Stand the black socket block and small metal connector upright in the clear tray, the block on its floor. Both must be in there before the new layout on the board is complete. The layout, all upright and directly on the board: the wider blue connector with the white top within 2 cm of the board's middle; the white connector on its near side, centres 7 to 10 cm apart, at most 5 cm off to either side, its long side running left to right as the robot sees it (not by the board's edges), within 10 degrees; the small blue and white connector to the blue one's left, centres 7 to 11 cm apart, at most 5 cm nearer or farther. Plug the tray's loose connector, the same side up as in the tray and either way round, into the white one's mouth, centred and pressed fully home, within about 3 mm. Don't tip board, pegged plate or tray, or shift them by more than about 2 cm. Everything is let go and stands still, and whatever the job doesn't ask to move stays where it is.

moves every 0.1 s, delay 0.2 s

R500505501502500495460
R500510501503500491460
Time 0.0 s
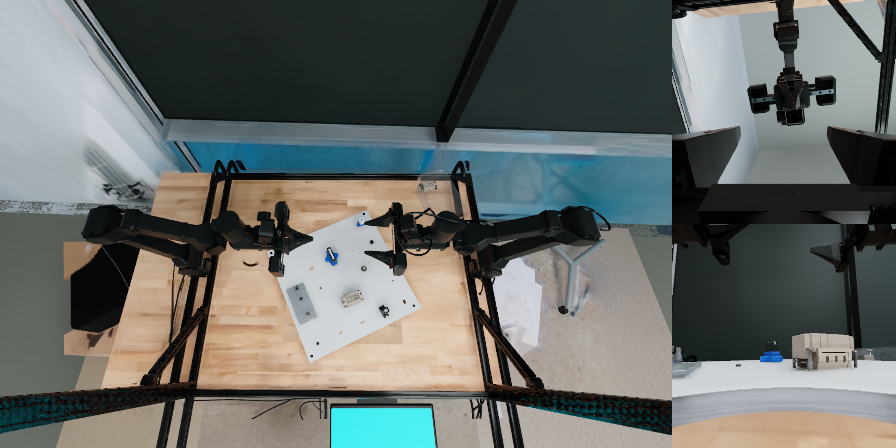C565 R517692329400505504496490401080

R501523502508498479468
R501533504511497470488
R503542505513495462500
R503545505514493459500
R504547505513490457500
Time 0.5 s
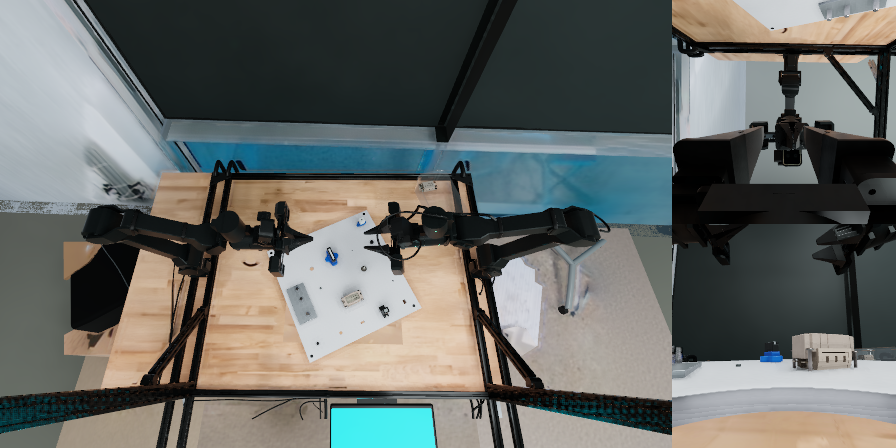C565 R518702330407536503498503400036

R504547506511488457500
R505546506509486457500
R505546506507485458500
R505542505505486461500
R505538505503486464500
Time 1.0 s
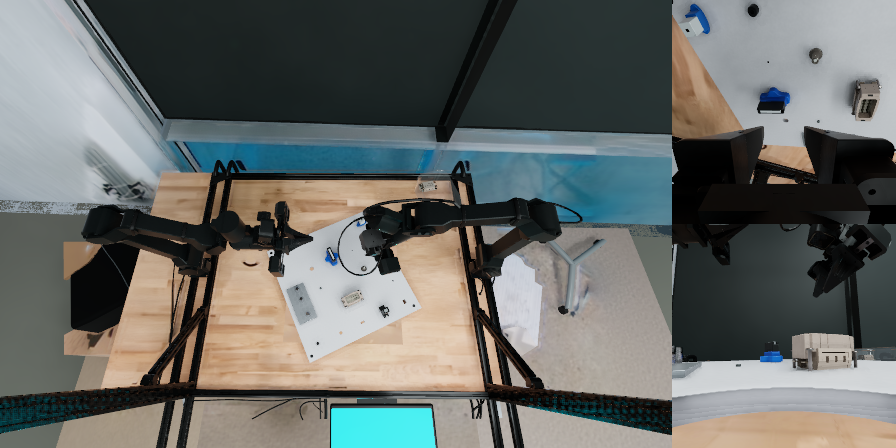C565 R520727333462593501530514406036

R504526504501490475500
R503517502500493484500
R501508501500497493500
R500503500
hold
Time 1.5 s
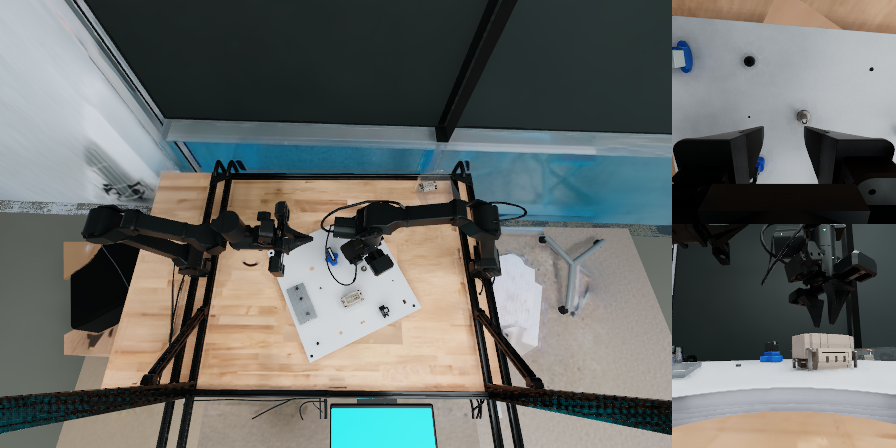C565 R522739334500600500548501412036

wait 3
R500502493
R500505485
R500522481
R499536481
R499537489
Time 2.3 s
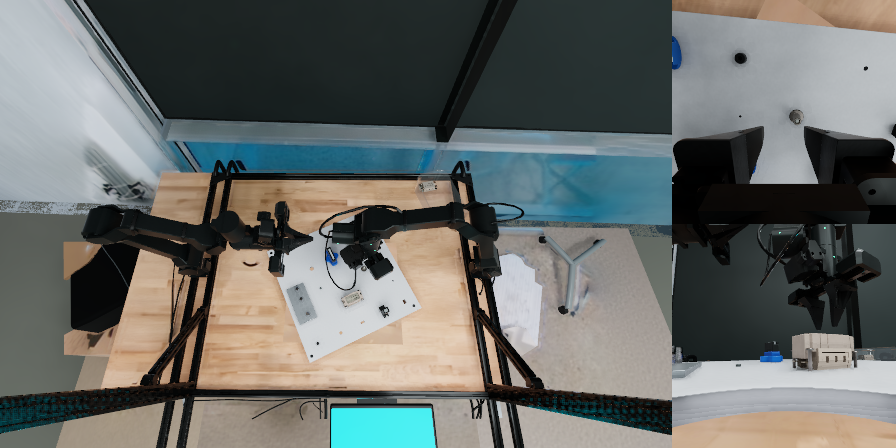C565 R522741331501600501548500413036

R499529497
R500518501
R500511500
R500505500499501500464
R501502500499501500464
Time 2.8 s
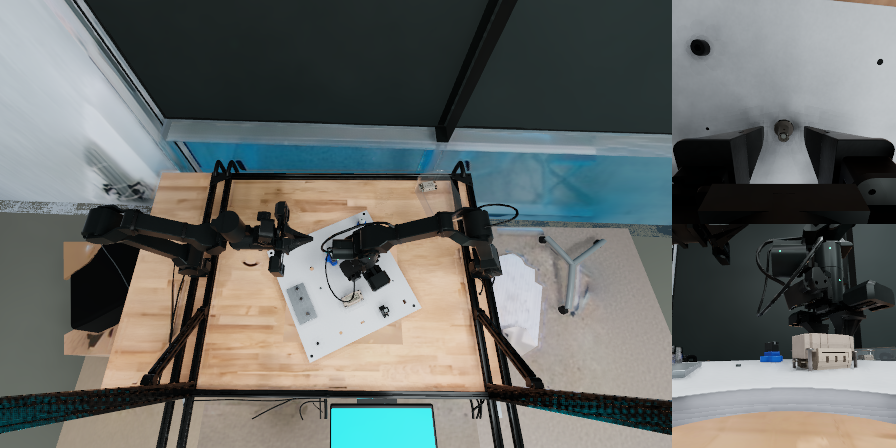C565 R522755327501600501548500412036

R501500500500500500477
R501500500500500500483
R501500500500500500483
R501500501500500500483
R500495500
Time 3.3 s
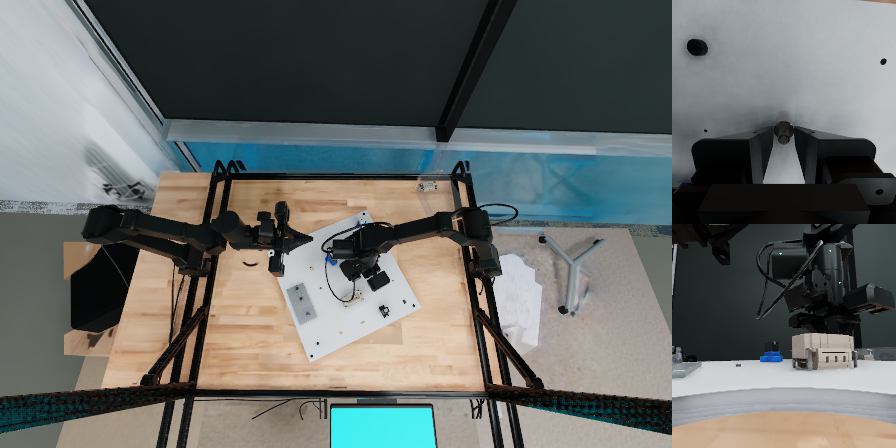C565 R522755327500600500548500412018

R500490500
R500479500
R501471500
R500474500
R500482500
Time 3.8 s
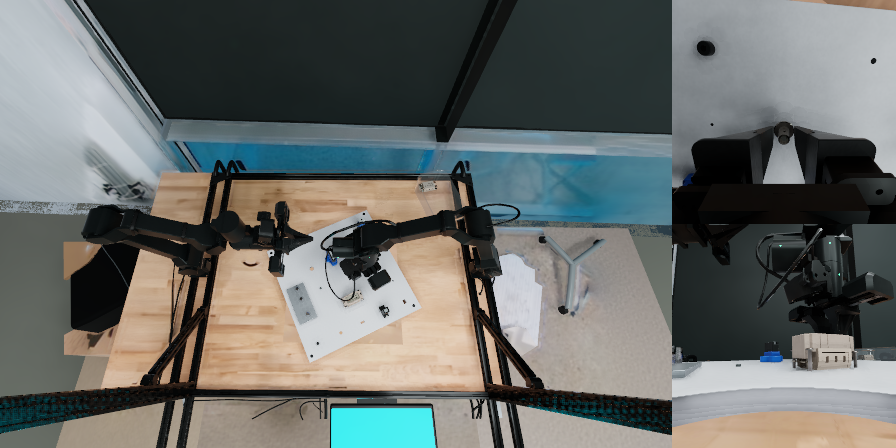C565 R522750327501600500548500412018

R500492500
R500497500
hold
hold
R505500506500501500490
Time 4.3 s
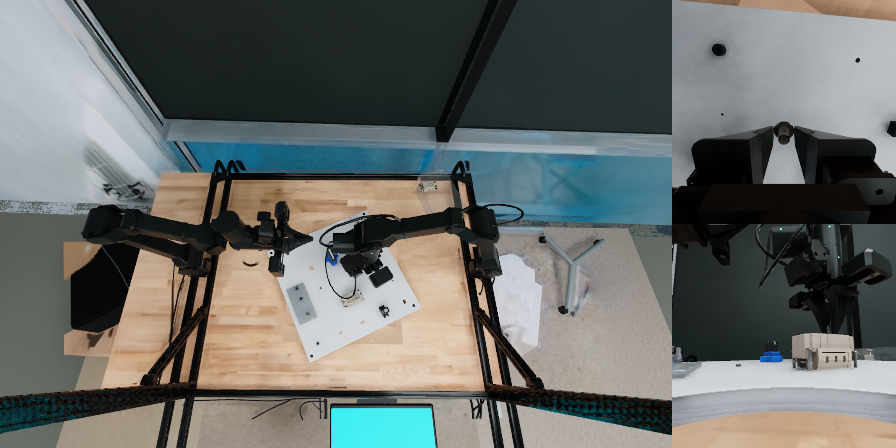C565 R522744327501600500548500412018

R510500512
R525501525500502500490
R536501536500503500490
R546501545500504499490
R549501549501505499490
R551501550501505500490
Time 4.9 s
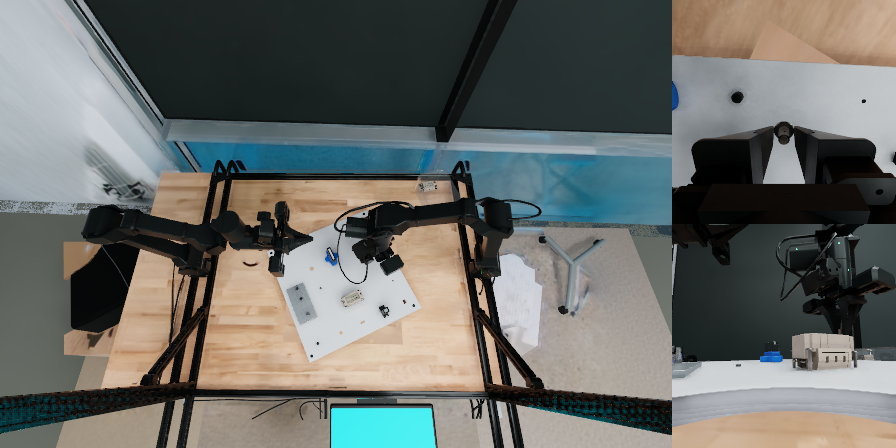C565 R533744339501600500544500410018

R551501550501505500490
R551501550500504500490
R551500551500504500490
R551500550500504500490
R551500550501504500490
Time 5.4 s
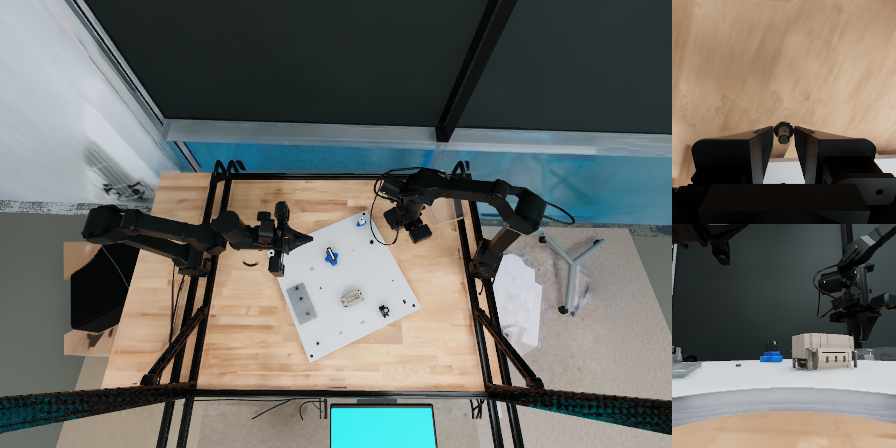C565 R559743364501600500536499407018

R550500549501504500490
R549499549501504500490
R538505537500503499490
R527511527500503499490
R512527513
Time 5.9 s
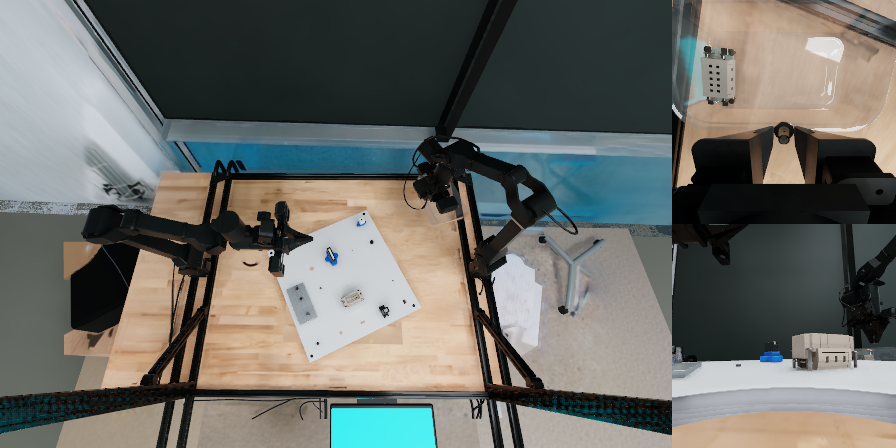C565 R585744390501600500529499404018

R503539505
R499537499
R500528500
R500517501
R500511500
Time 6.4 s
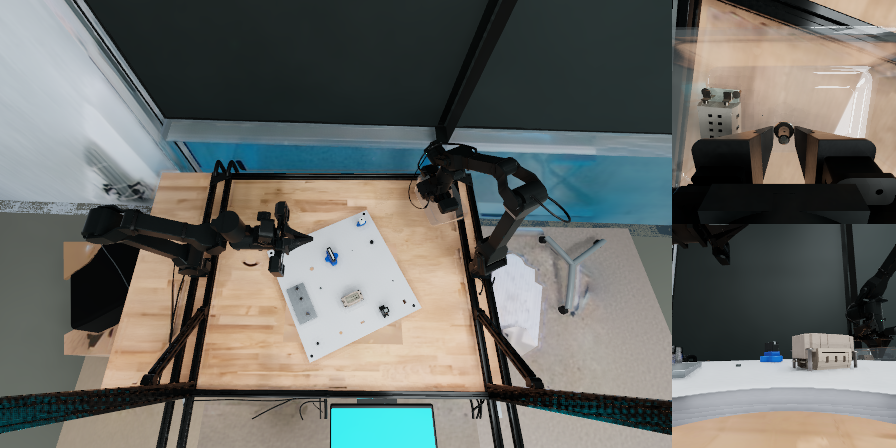C565 R588759392501600499528499404018

R499504501500500500515
R500501500500500500515
R500500500500500500513
hold
hold
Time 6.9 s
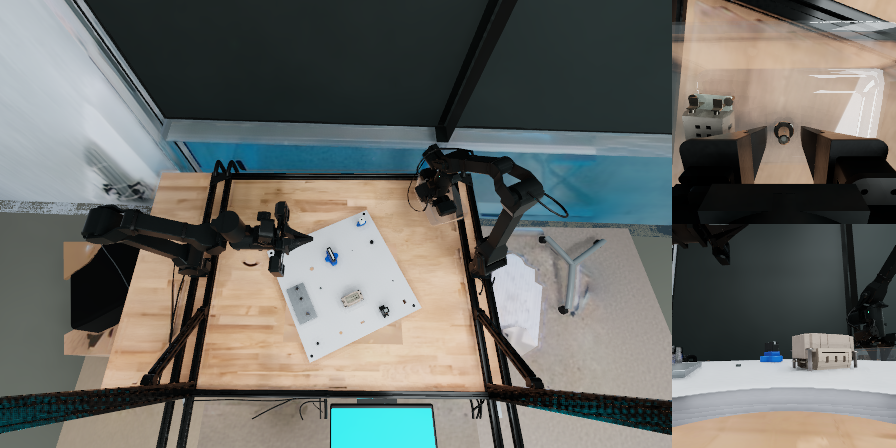C565 R588762393501600499528499404031

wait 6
R500493500
R500485500
R500467500
R500454499
R494452489501499501500
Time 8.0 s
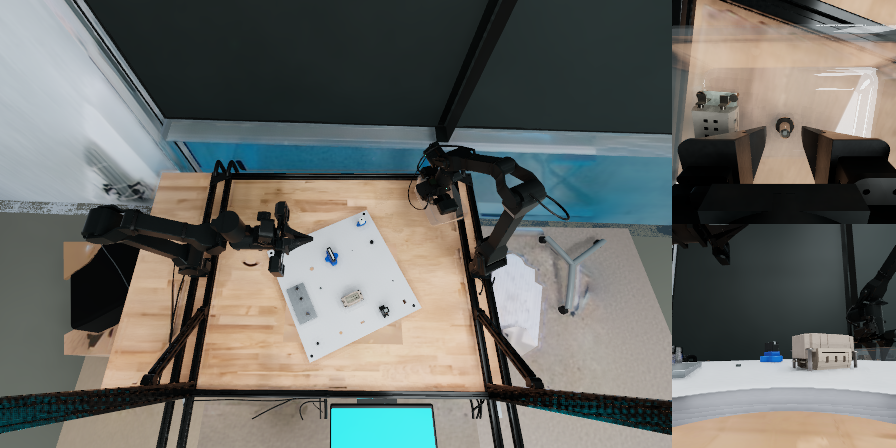C565 R588755393501600500528499404032

R487459478
R477474460500498500500
R469485448499498500500
R466495440499497500500
R466498440
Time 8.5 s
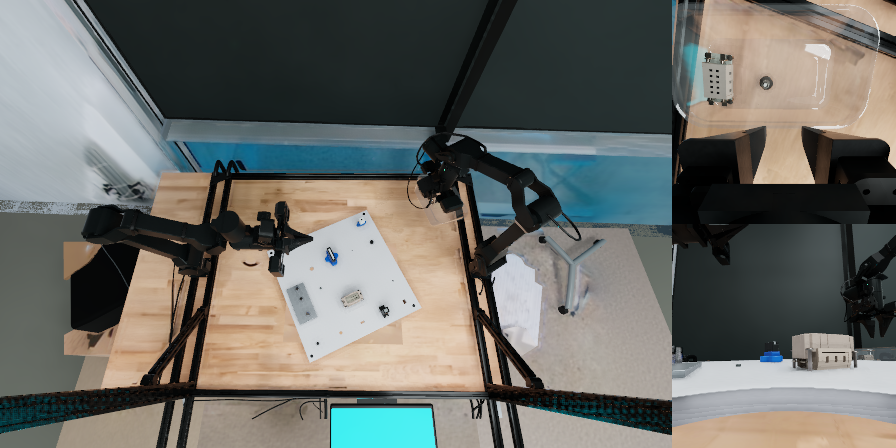C565 R581738381501600500530499405032

R466501440499498501500
R465500440499497501500
R466500439499497500500
R466500439500497500500
R466499440
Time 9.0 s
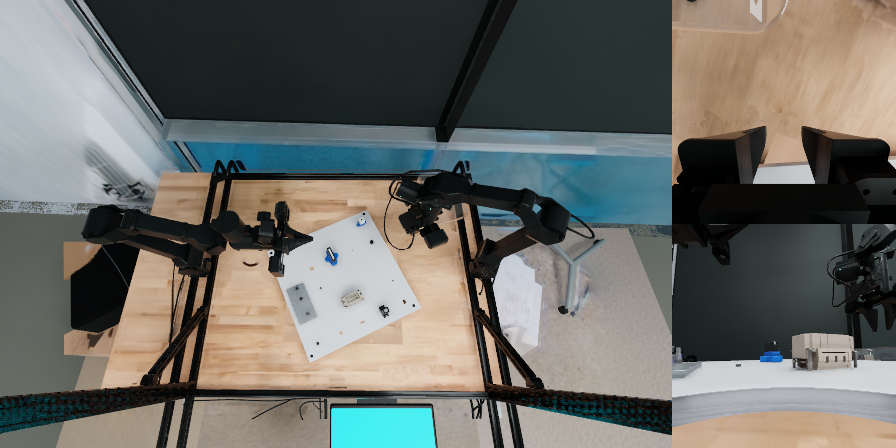C565 R564738352501600500534499406032

R466499441500498501500
R466499440499497500500
R465499440499497500500
R469500445
R472499450500498501500
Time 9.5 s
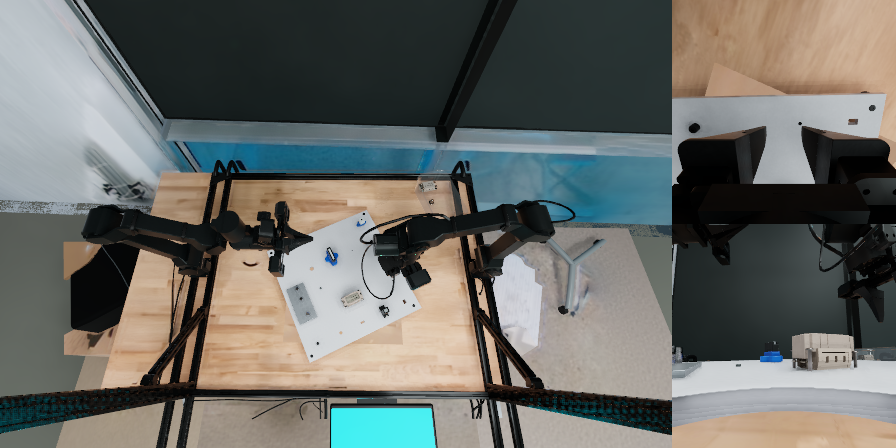C565 R545738319501600501539500408032

R481500466
R488500478
R495500491
R498500497
hold
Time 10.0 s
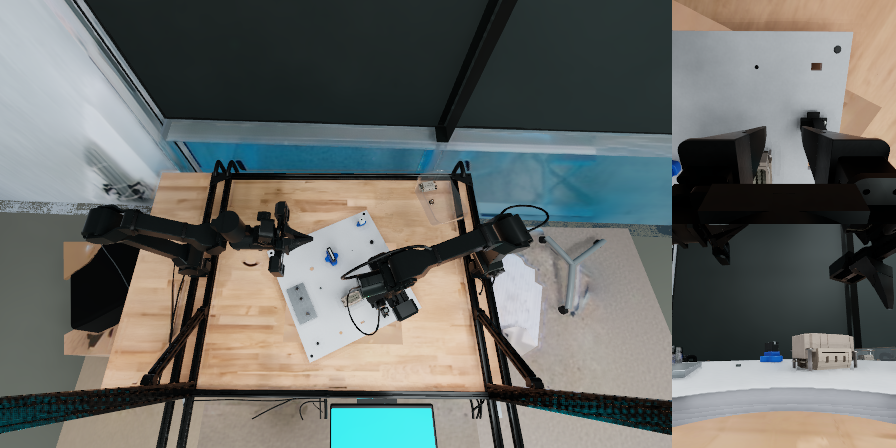C565 R537738303500600501541500409032

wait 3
R500499494
R500498487
R500501476
R499504468
R499515477
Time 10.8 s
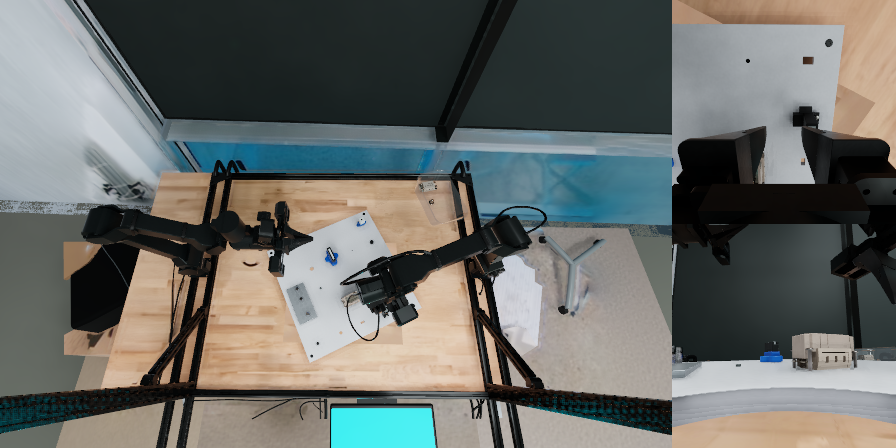C565 R536738299500600501541501409032

R499525490
R500527499
R500521499
R500514500
R500509500
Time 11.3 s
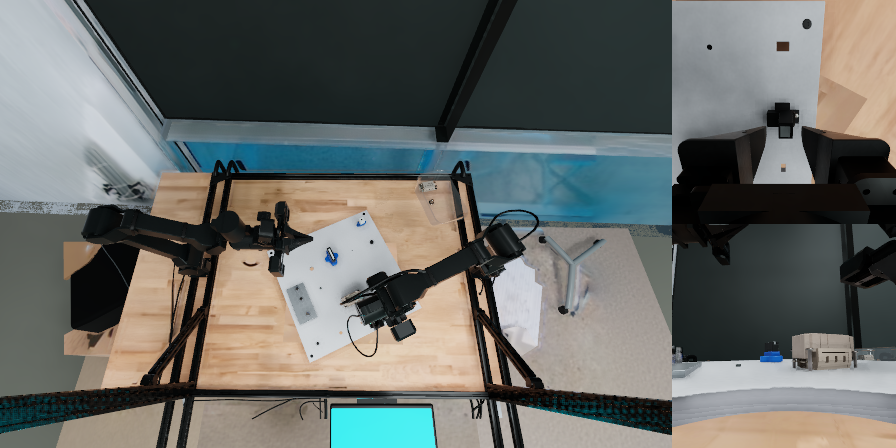C565 R536747292500600501541501409032

R500504500499500499468
R500501500499500499468
R500500500500500500481
R500500500500500500488
R500500500500500500488
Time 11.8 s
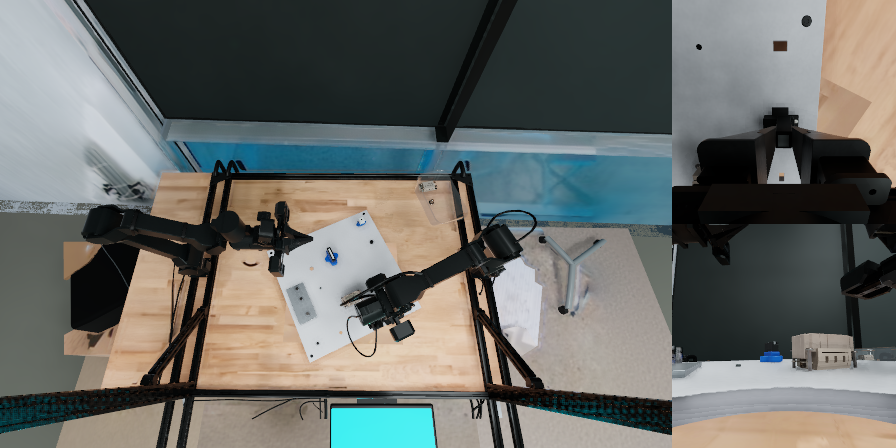C565 R536750292501600500540500409013

R500500500500500500488
R500495501
R500489500
R500478500
R500470500
R501475500
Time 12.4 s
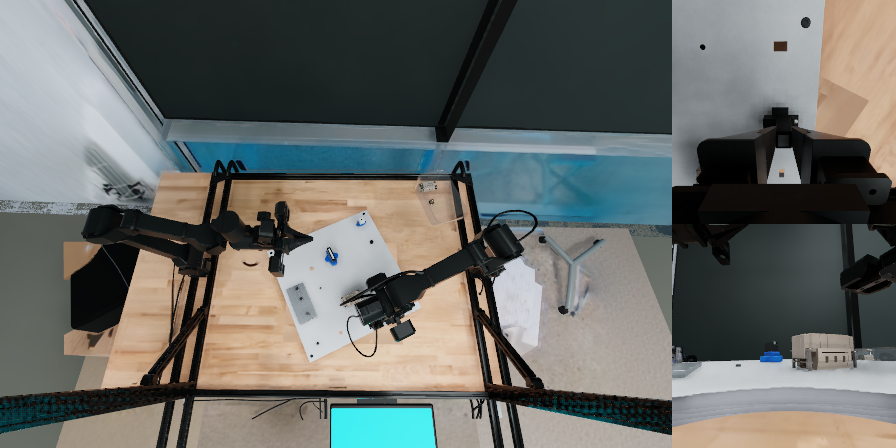C565 R536747292501600500541500409013

R500483500
R500493500
R500497500
hold
hold
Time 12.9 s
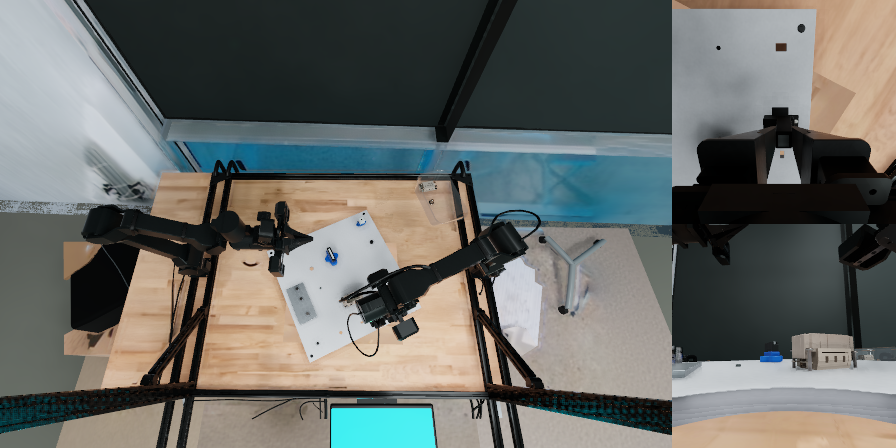C565 R536738292501600500541500409013

R504500506
R508500512
R517501527
R525501539
R532502549
R535501554
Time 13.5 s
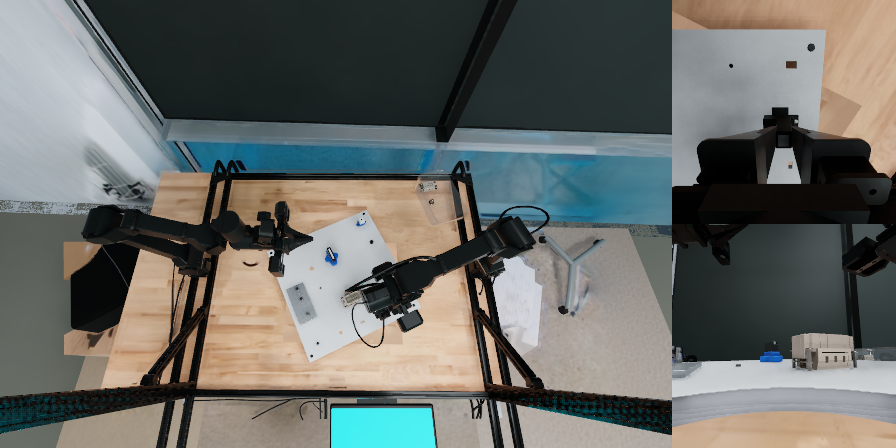C565 R543738301501600500540500408013

R537501557501500500490
R537501556
R537501556
R538501557
R538501556501500500490
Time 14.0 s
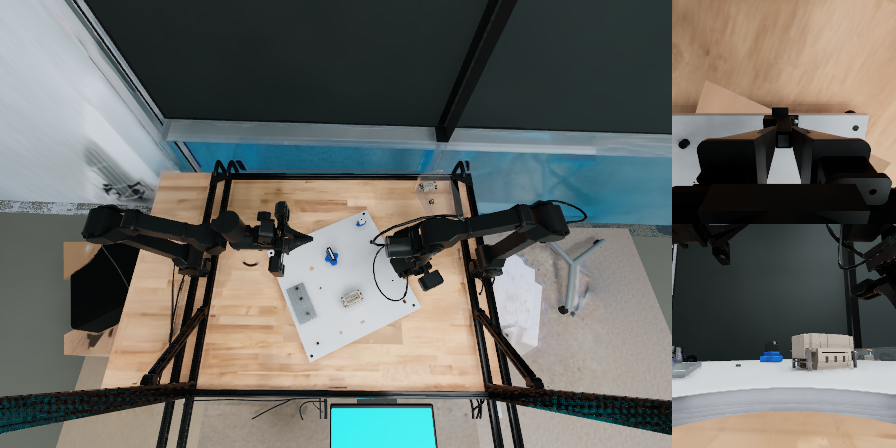C565 R559738326501600500540500408013

R538500556
R537500556
R538500556501499499490
R538500557
R538500557
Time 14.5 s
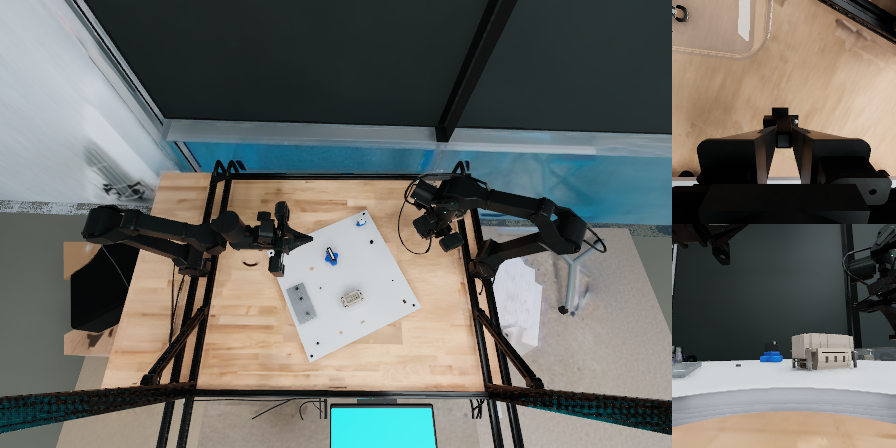C565 R577738355501600499540499408013

R535508553
R532516549
R521529532
R511537518
R504534505
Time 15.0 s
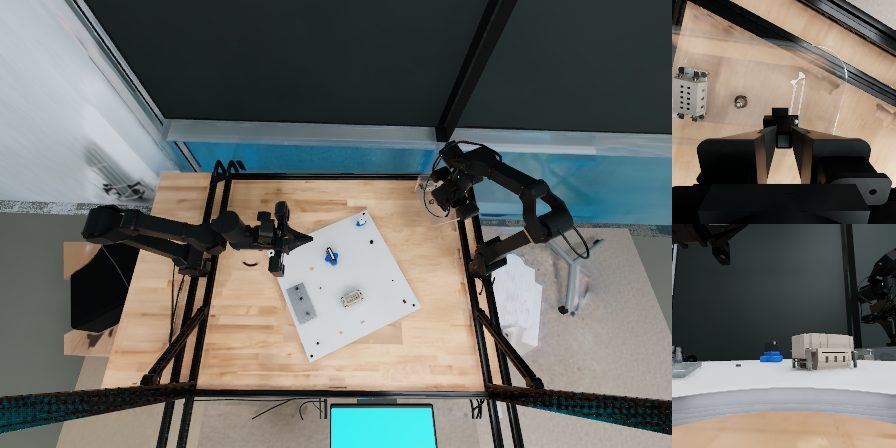C565 R594742380501600499541499409013

R501525502
R500515500
R500510499
R500504500500501499515
R500501499500501499515
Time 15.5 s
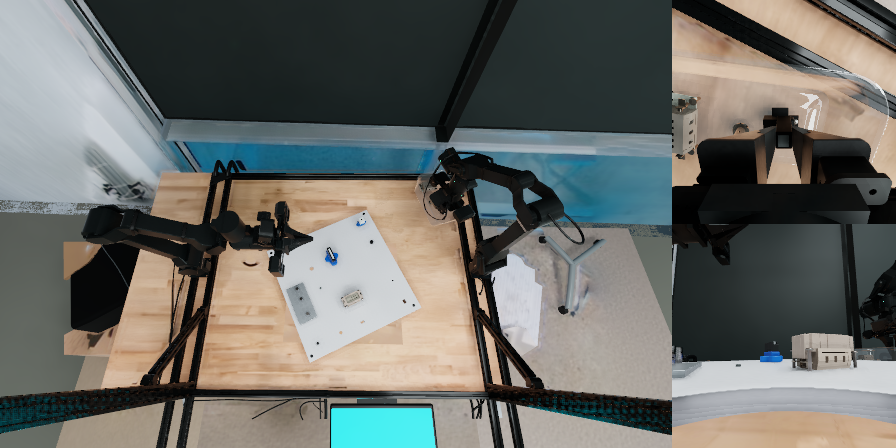C565 R596755383500600499541499409013

R500500500500500500512
hold
hold
hold
hold
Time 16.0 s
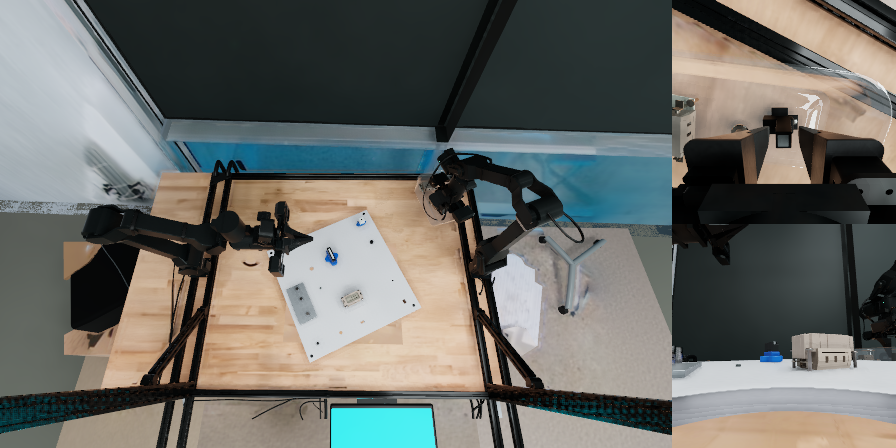C565 R596756383501600499540499409026

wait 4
R500493500
R501487500
R496473497
R490463495
R471467486499500503500
R456475480498500505500
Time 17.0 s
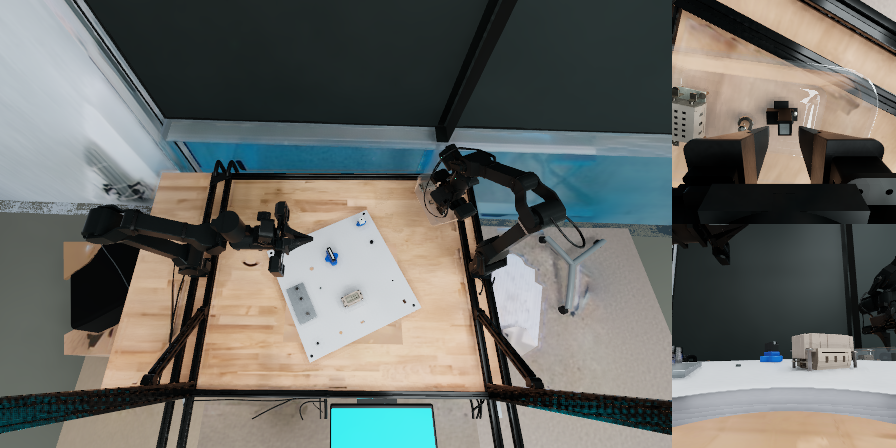C565 R594746383501600499541499409026

R444488474497500506500
R440495473497500506500
R439500472497500506500
R439498472498500506500
R440499472497500506500
